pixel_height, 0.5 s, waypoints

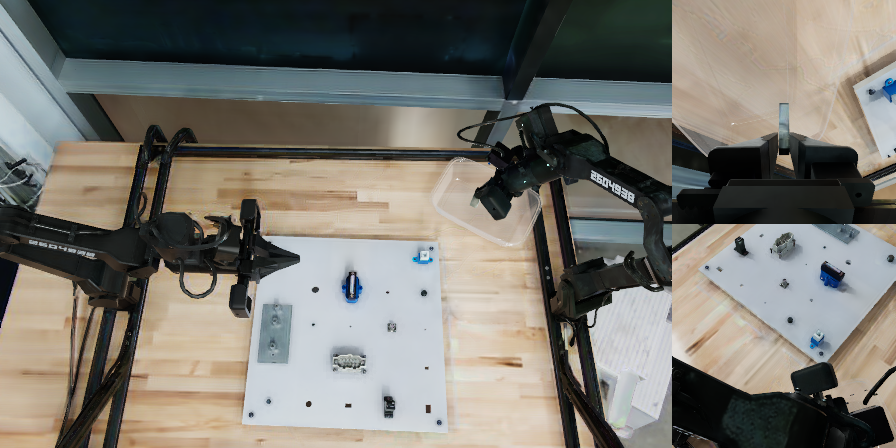R 307 939 507, -54 84 11, -55 -25 -80, 10. Camera 1034, 0 91 42, 100 0 0

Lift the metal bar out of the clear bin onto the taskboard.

R434184122445525495490
